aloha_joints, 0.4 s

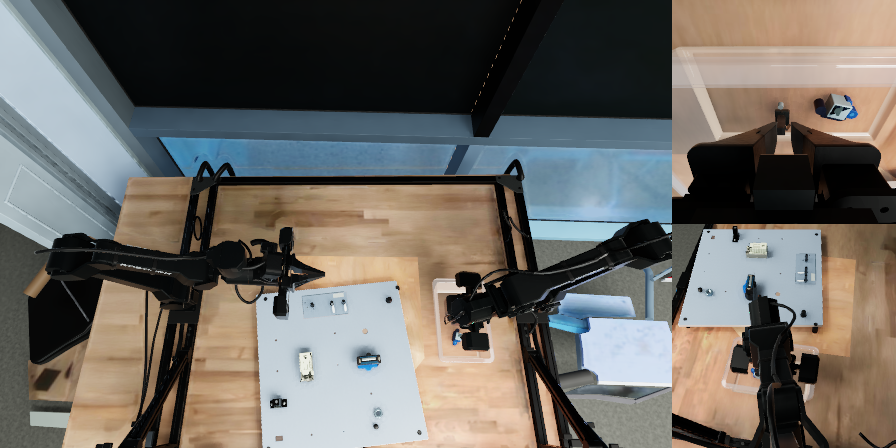R joints 18 64 27 -37 5 17, 196 47 35, 29 0 -96, 0 100 0, 11. Camera 489 262 1089, 2 -41 -91, -100 -2 -1
[0.314, 1.116, 0.470, -0.646, 0.094, 0.303, 0.14]

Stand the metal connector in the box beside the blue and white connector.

[0.311, 1.140, 0.445, -0.599, 0.093, 0.300, 0.00]
